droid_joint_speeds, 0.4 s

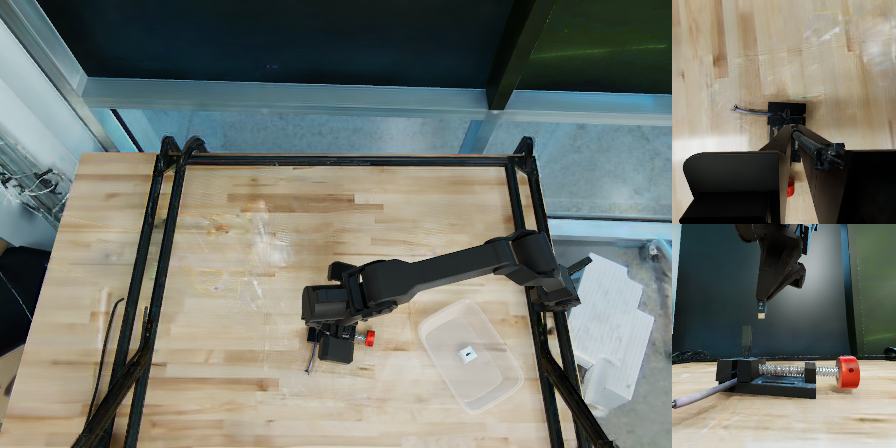R joints 11 121 107 -53 6 15, 493 80 119, 39 -3 -92, -9 -100 0, 5. Camera 469 306 1045, 1 -43 -90, -100 -2 0

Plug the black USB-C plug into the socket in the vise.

[0.00, 0.08, 0.10, -0.02, 0.00, -0.01, 1.00]
